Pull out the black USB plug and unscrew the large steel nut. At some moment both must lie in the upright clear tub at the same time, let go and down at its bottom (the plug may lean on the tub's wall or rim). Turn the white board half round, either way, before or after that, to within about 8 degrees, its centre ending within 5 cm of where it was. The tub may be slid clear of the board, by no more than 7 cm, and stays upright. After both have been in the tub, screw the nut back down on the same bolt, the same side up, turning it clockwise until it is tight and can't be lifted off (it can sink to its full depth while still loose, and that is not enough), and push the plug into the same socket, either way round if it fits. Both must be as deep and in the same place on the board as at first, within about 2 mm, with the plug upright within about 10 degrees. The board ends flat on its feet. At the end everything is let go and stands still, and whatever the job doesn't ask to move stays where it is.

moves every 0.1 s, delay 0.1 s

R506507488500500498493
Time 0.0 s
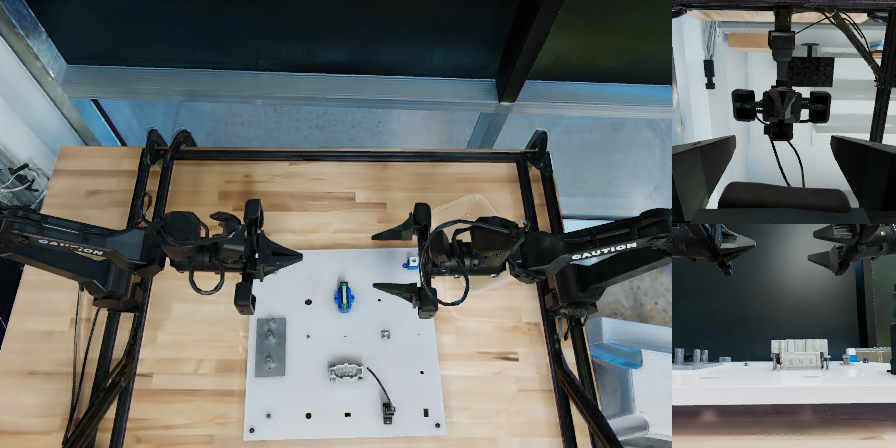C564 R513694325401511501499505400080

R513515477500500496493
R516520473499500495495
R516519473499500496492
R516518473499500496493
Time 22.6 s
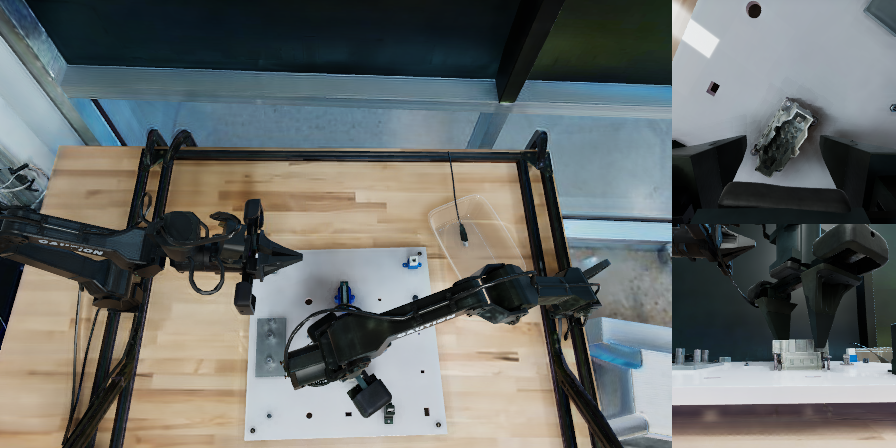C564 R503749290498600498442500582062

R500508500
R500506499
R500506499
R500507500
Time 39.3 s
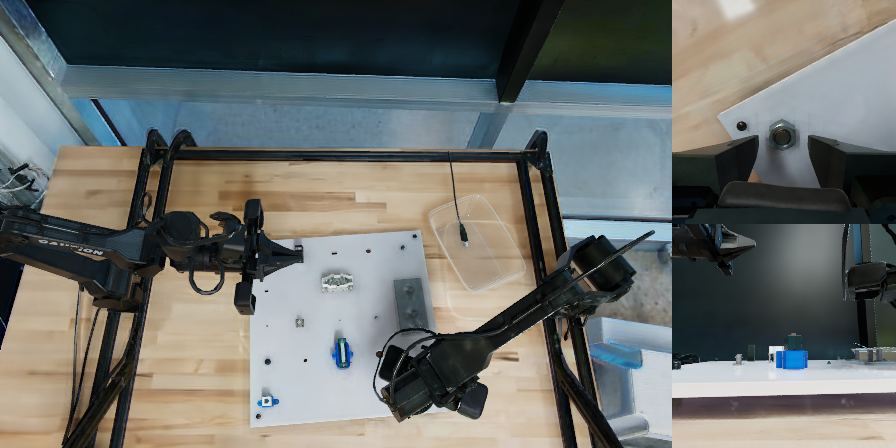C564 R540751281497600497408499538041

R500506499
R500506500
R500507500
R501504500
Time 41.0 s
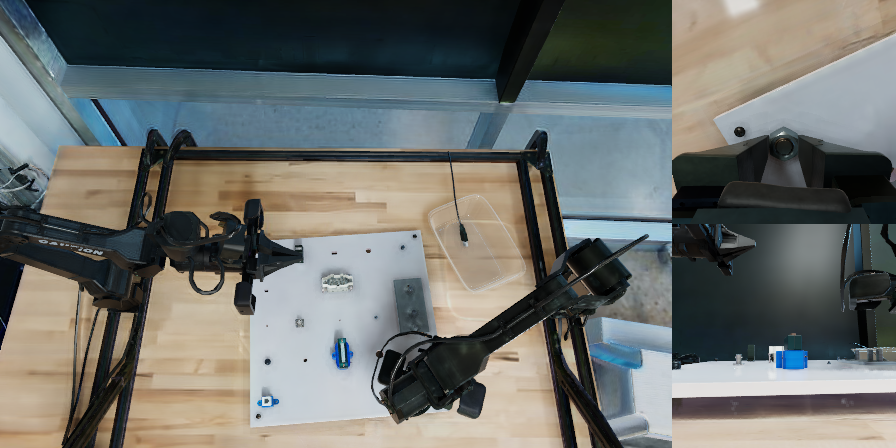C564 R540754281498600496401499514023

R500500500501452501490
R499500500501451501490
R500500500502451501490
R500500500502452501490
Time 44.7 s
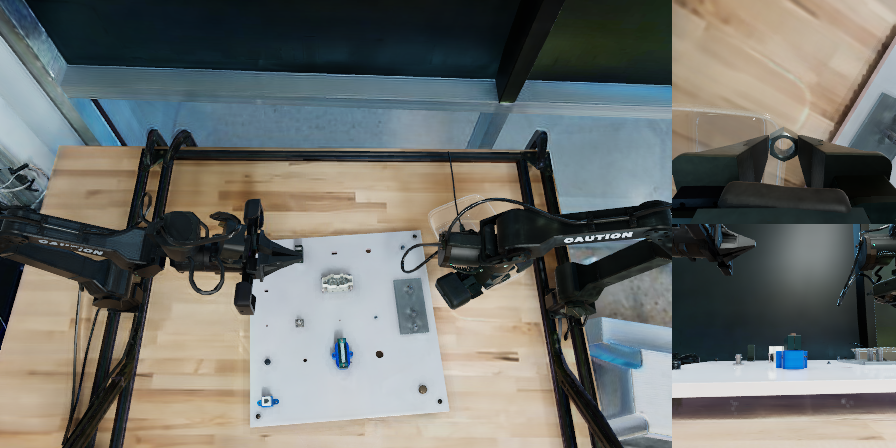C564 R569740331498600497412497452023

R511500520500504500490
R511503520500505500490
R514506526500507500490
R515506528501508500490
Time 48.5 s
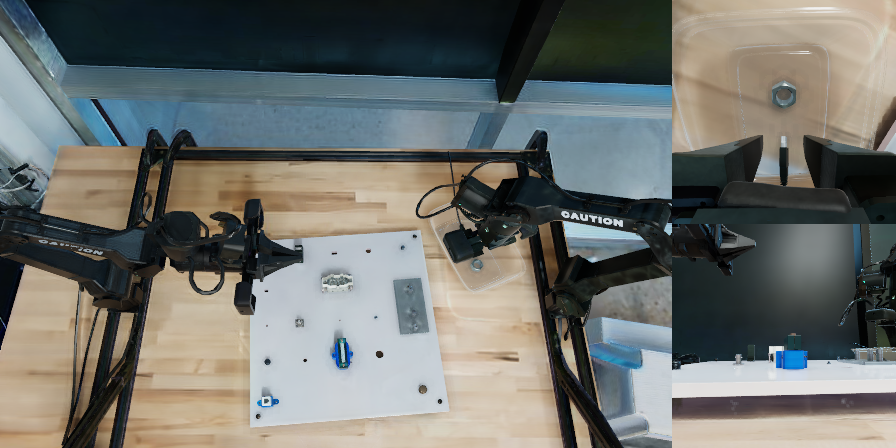C564 R574747354494600507408498462032

R495497512505499501500
R496498510504499501500
R497498509
R497499507502500501500
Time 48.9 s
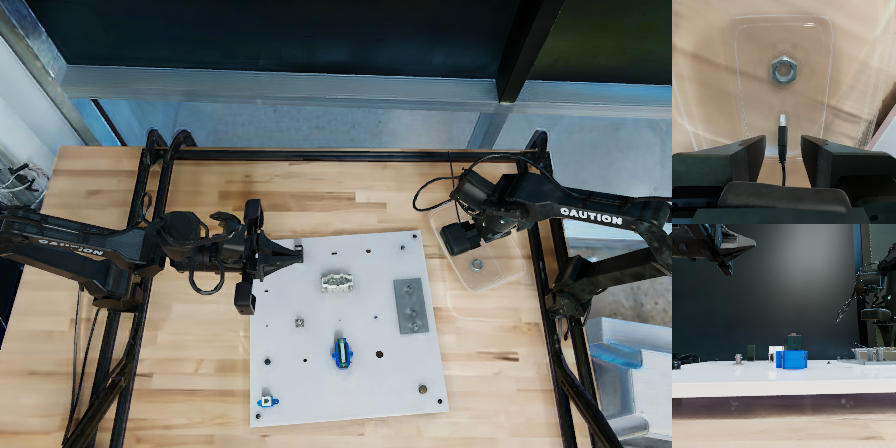C564 R572747359493599513408498460029

R497499506502500501500
R498499506502500501500
R498498506502499501500
R498499505
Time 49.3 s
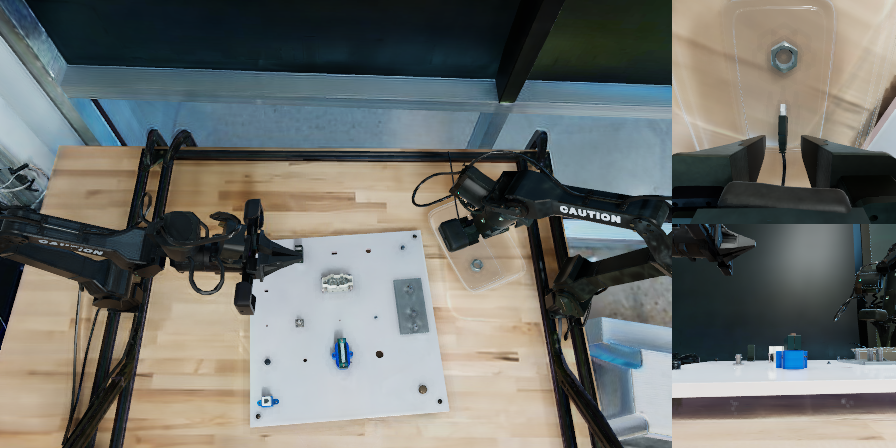C564 R572746361491598515408498460029

R499500502
hold
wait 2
R499508502
R498515504
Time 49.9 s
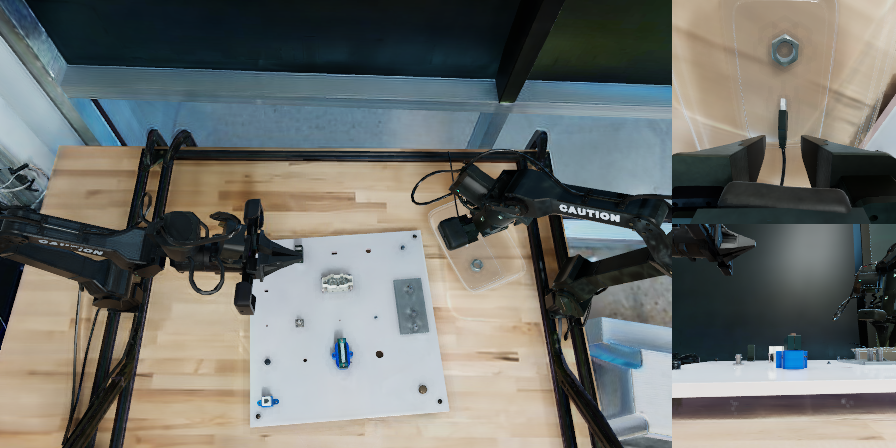C564 R571747362491598516408498460029

R499511502
R499509502
R499511503501500499500
R500512502
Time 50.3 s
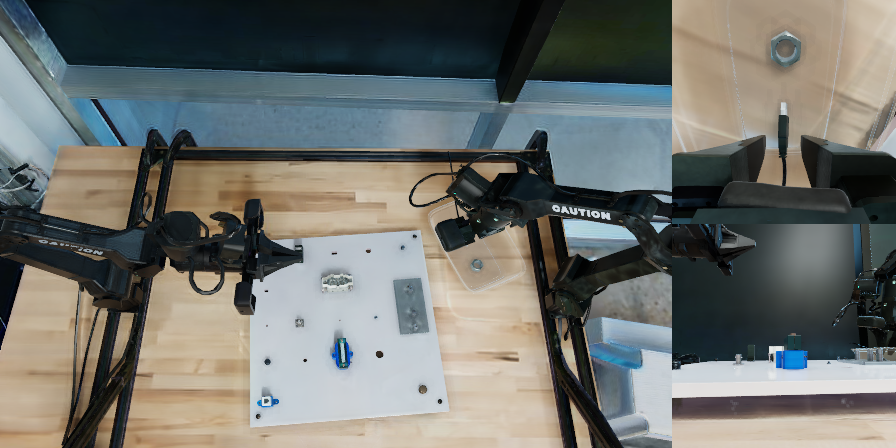C564 R571752363491598516408499460029

R500506502
R500505501
R499505501
R499506501
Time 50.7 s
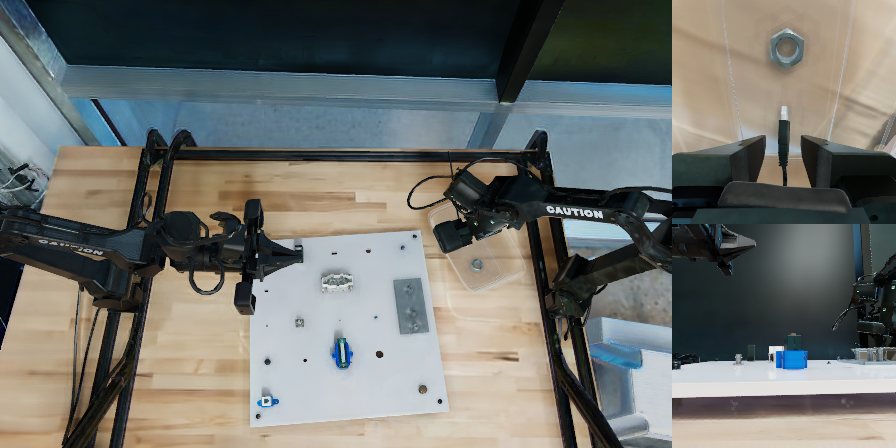C564 R571754364492598517408499460029

R499506502
R500506501
R499506501
R500504501500501500471
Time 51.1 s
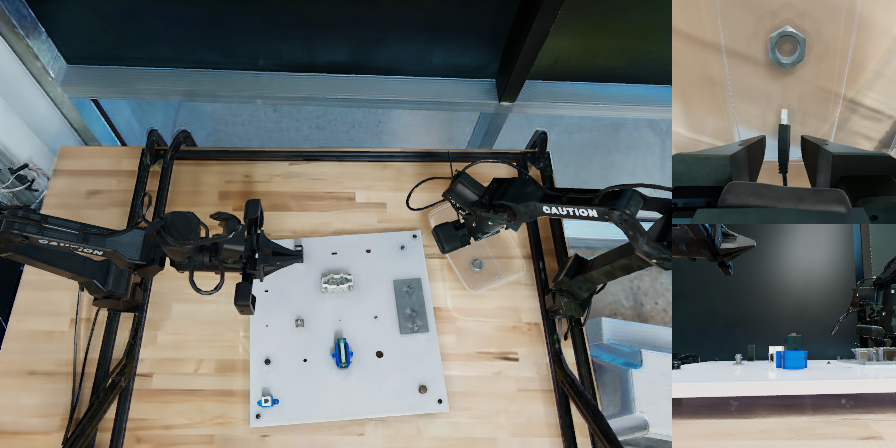C564 R570757364492598517408500460029

R500502500500500500471
R500500500500500500484
R500500500500500500494
R500500500500500500494
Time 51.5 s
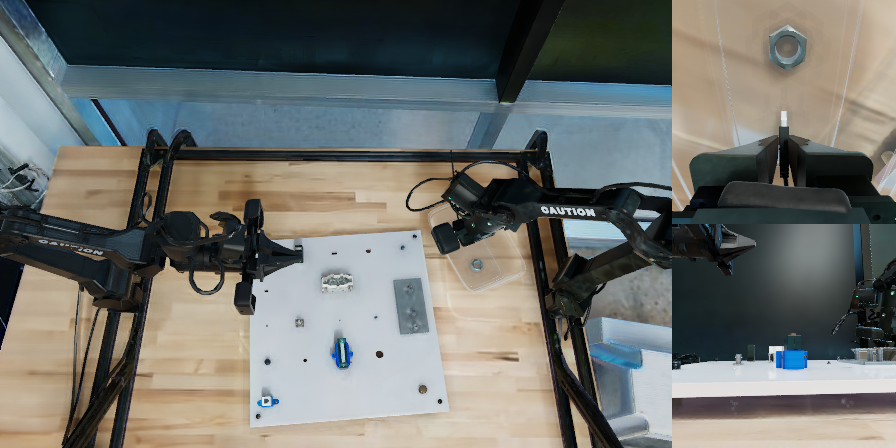C564 R570757364492598517408499460007

R500500500500500500494
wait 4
R500477500501497502494
R500454499503494505494
R493451498504491506494
R487461497504490507494
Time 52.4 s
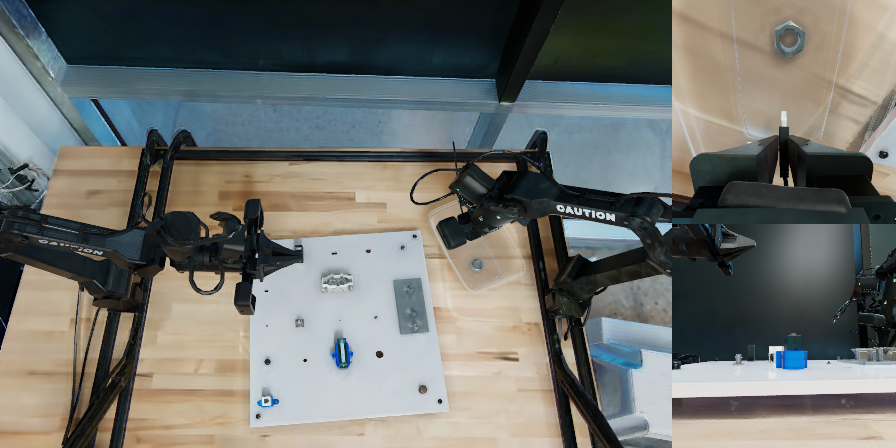C564 R570744364486597519411497454007

R475474496506488509494
R469485495507487510494
R464492494507486511494
R463494495507486511494
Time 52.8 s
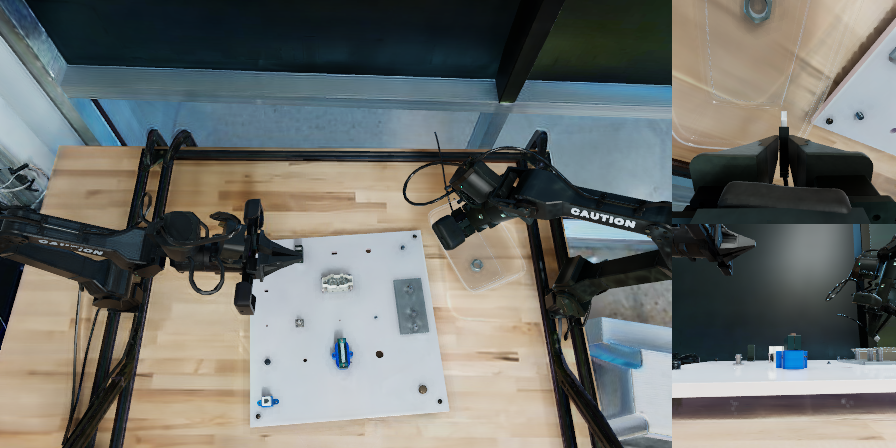C564 R558737363470592524422490438007

R476497497505491507494
R476497497504491506494
R470497495505489508494
R475497496504491507494
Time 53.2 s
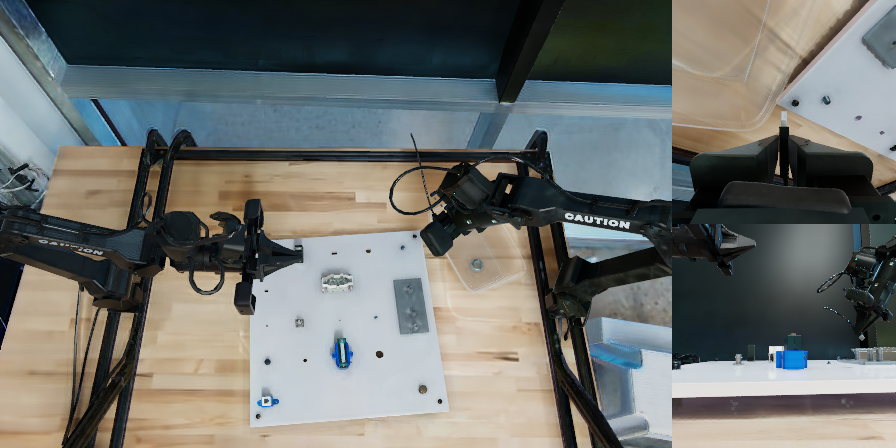C564 R546735361456586525434487426007

R475497496504491507494
R470497495505489508494
R476497496504491506494
R476497496505491506494
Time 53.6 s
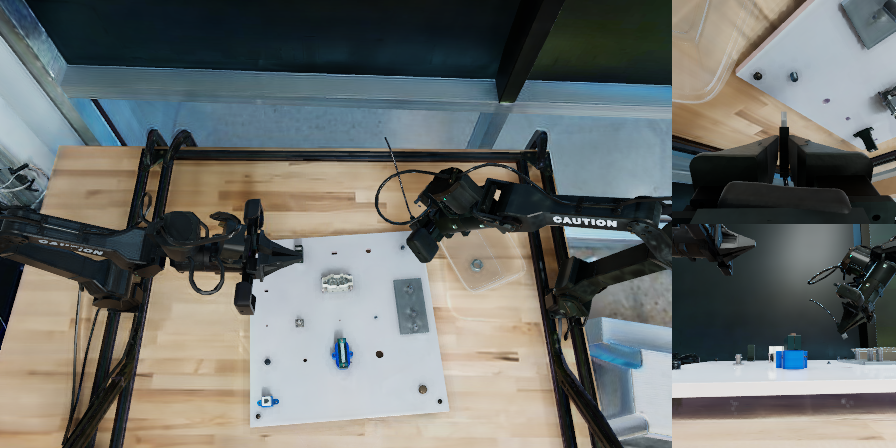C564 R536734359444580523446486417007

R468496495506489508494
R475497496504491507494
R476496497504491507494
R469496496506489508494
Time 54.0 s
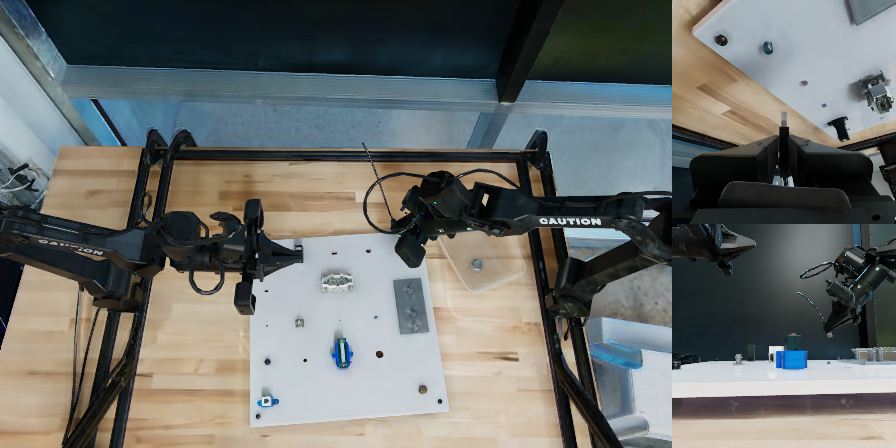C564 R527734359436574520457487411007

R475496496505491507494
R475496496504491507494
R470497496505489508494
R476497496504491507494
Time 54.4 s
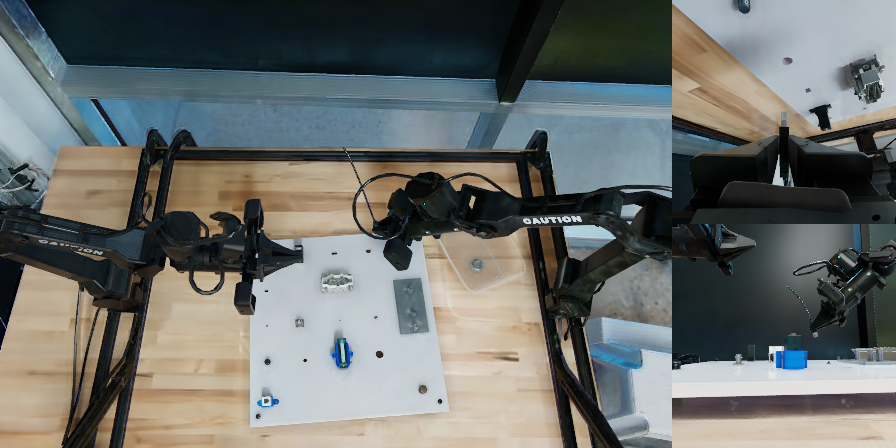C564 R515733357425565515472490404007

R476496496504491507494
R469496494505489508494
R475496496505491507494
R475496495505490507494
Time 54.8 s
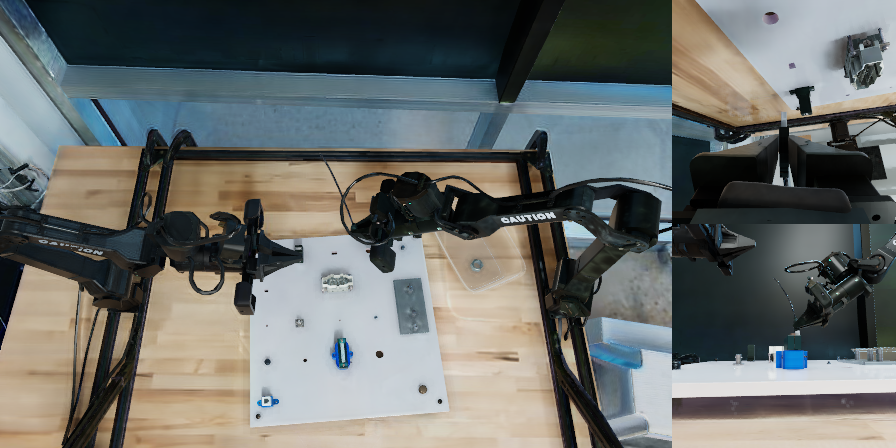C564 R504731355417556507487494401007

R469496495505489508494
R476496496504491507494
R476497495505491508494
R472500495505488508494
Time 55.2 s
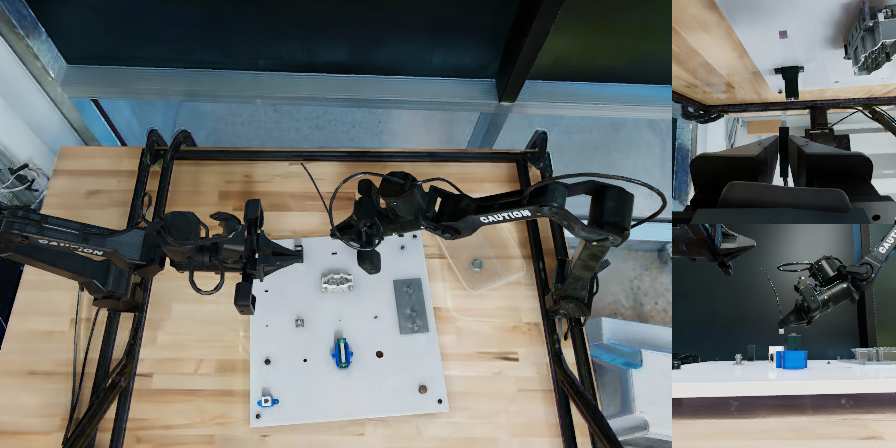C564 R495731354412548500499499400007

R479499496504491506494
R482501497502497503494
R481503498
R481504498
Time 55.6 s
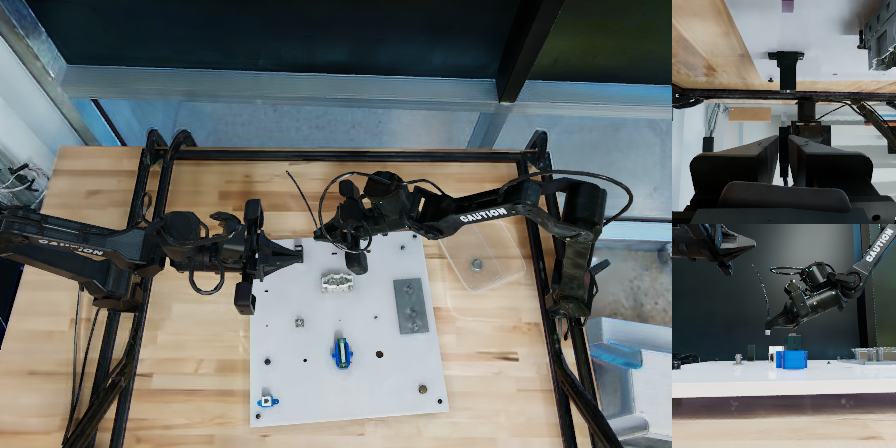C564 R486732352410543495507504400007

R488501499
R490502500
R491503499
R491503499
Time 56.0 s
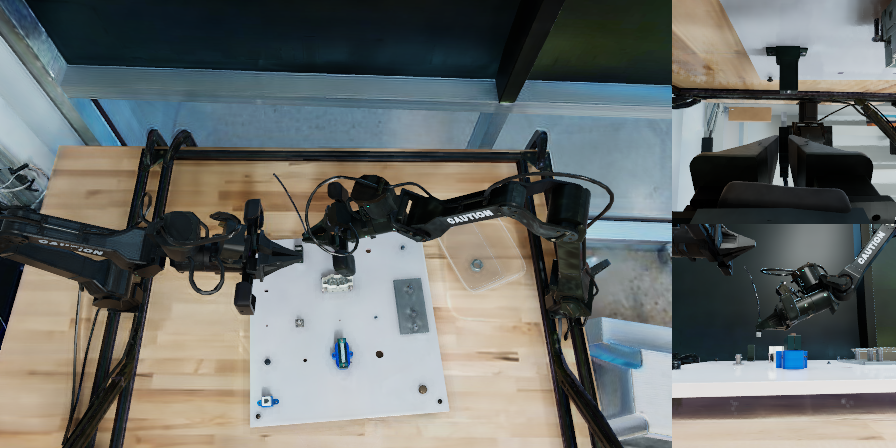C564 R481733352410543495508504400007

R492503499
R493502499
R494502499
R494501500
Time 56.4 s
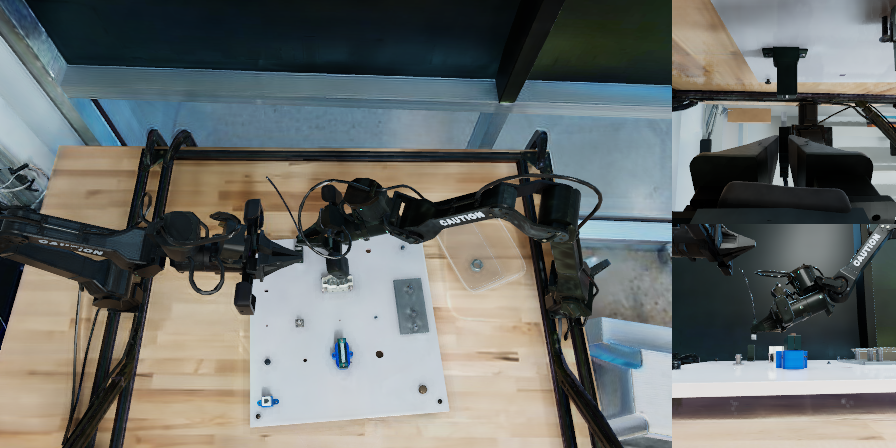C564 R479734352410543495508504400007

R494502500
R496502499
hold
hold
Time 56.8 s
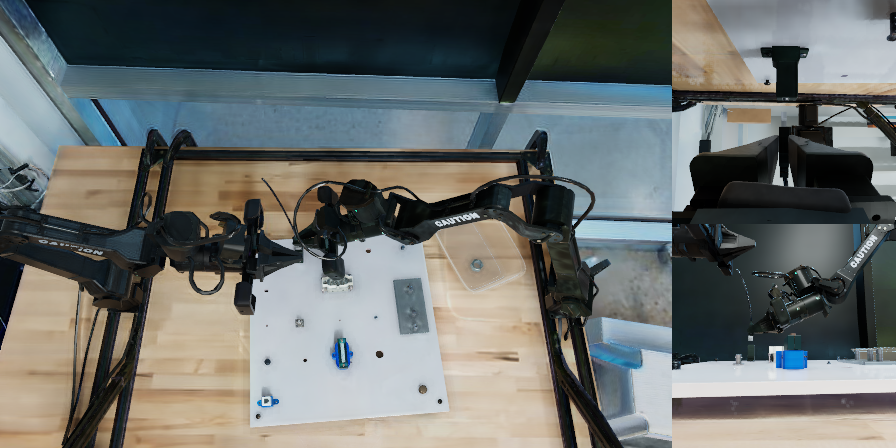C564 R477735351410543495508504400007

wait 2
R501500500
R501501501
R502502499
R502501499
R501503499
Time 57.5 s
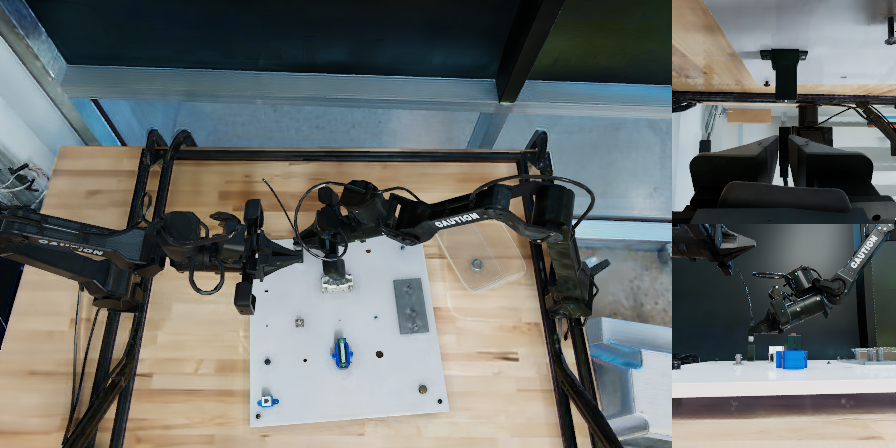C564 R478736351410543495508503400007

R500503501
R500504500
R501505501
R501505500
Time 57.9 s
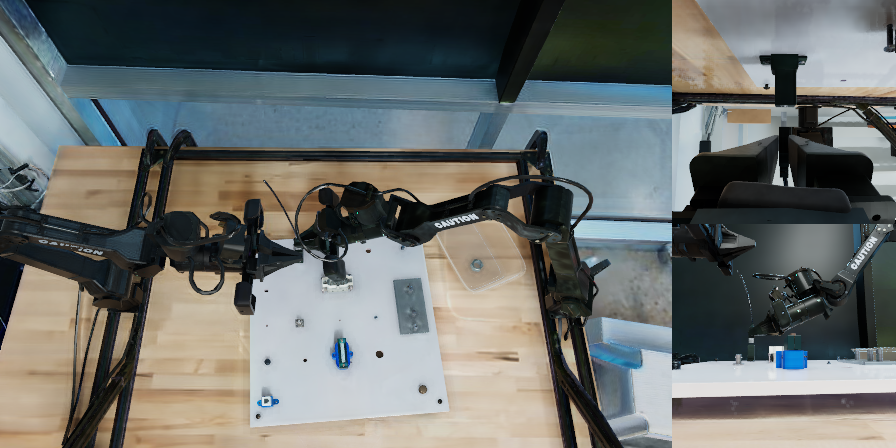C564 R478737351410543495508504400007

R501505501
R500503500
hold
hold
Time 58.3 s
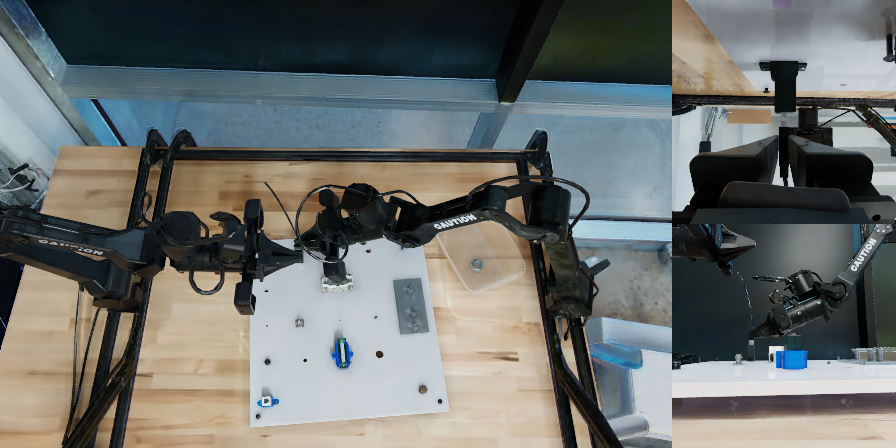C564 R478738351410543495508504400007

hold
R500503500
R501505500
R501505500
R501506500500499499494
R501507499
R501508500
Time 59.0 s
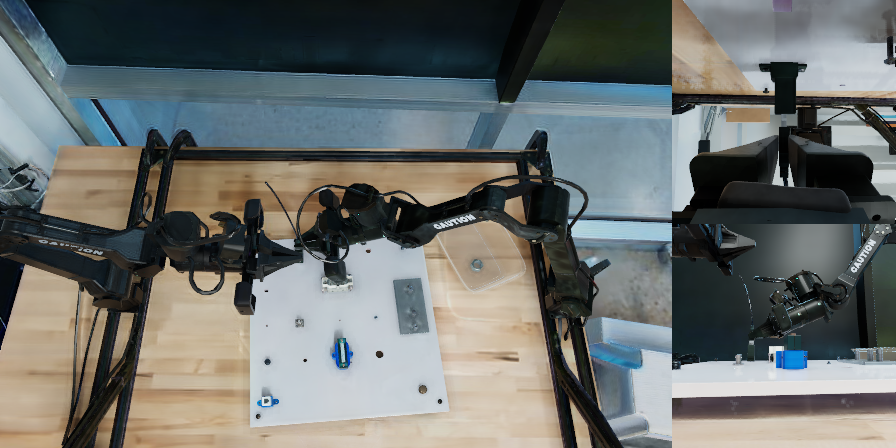C564 R478738351409542494508503400007

R501510500
R502511500499501498494
R503512500
R502512500
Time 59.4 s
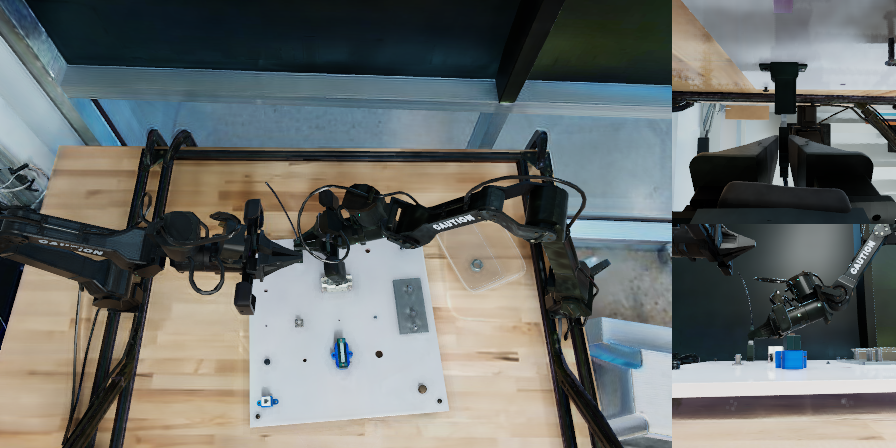C564 R477738351409540494508504400007

R503513500500500497494
R502510500
R502509499
R502509500
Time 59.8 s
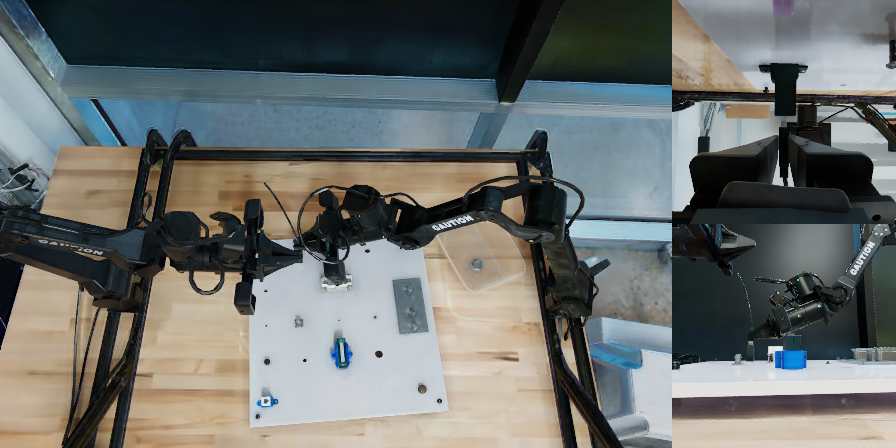C564 R477739351408540494508504400007

R503509500
R503510499
R503510500
R503509499
R503509499
R503509499
R503508500
R503509500
R503508500
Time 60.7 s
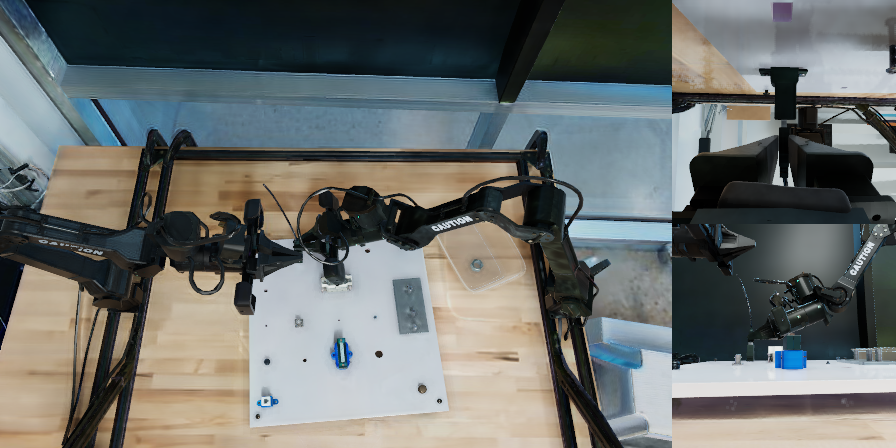C564 R477739351409540495508504400007

R503508499
R503508500
R503508499
R503508499
R503508499
R502507500
R502507499
R502505499
R502503500
R502501500
R502501500499500499494
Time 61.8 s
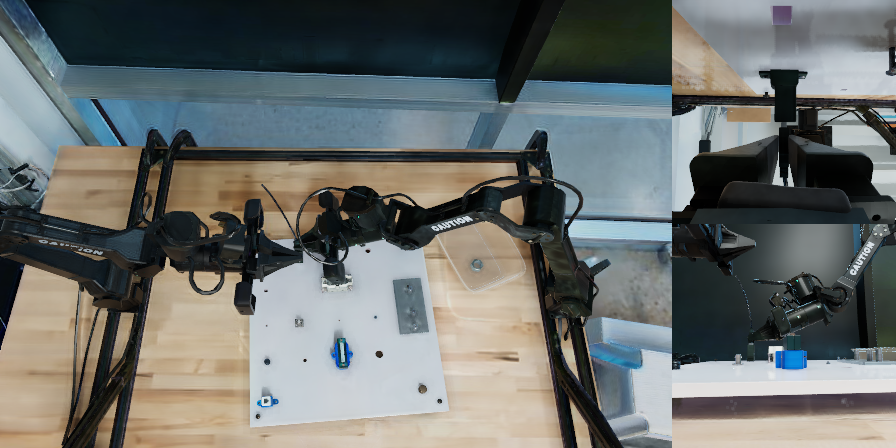C564 R477740351409542495508504400007

R501499500
R501498501
hold
hold
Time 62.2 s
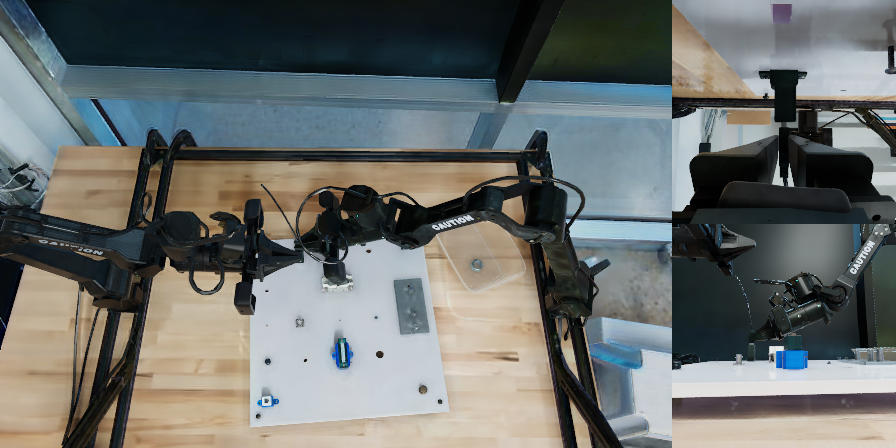C564 R478740351410543494508503400007

hold
hold
R500501500500500500522
R500500500500500500522
R500500500500500500517
